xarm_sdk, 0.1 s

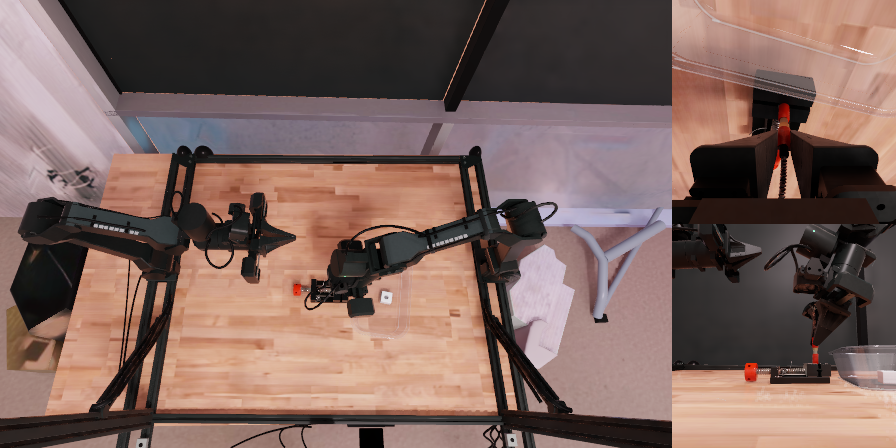R 418 57 76, 39 5 -92, -14 99 -1, 10. Camera 479 314 1043, -4 -40 -91, -100 0 4
arm.set_servo_cartesian([417.6, 57.1, 76.2, -179.6, 23.2, -171.7])
arm.set_gripper_position(106)

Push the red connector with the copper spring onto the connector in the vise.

arm.set_servo_cartesian([416.6, 56.8, 70.6, -179.7, 23.1, -171.7])
arm.set_gripper_position(0)
